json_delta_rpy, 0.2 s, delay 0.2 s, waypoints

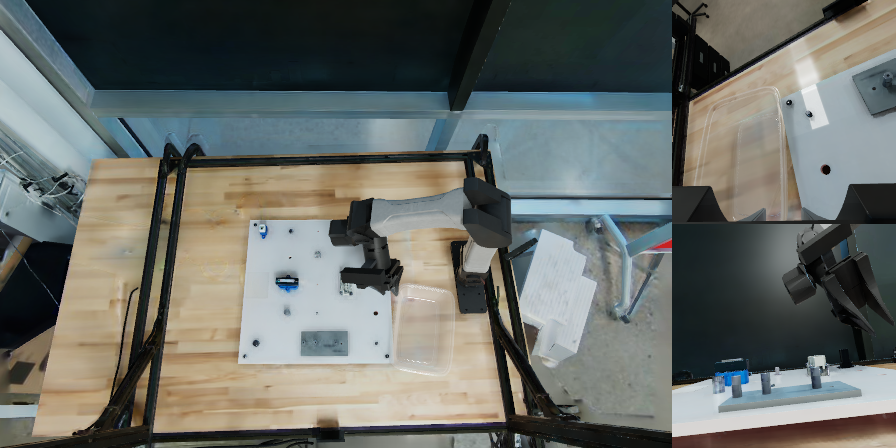R 225 53 104, -16 74 -65, 88 -20 -44, 30. Camera 365 279 1094, -1 -38 -93, -100 3 0

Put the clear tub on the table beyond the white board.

{"arm": {"position": {"x": -12.7, "y": 11.3, "z": -32.3}, "rotation": {"roll": 0.4, "pitch": 0.2, "yaw": -0.1}, "grip": 0.42}}
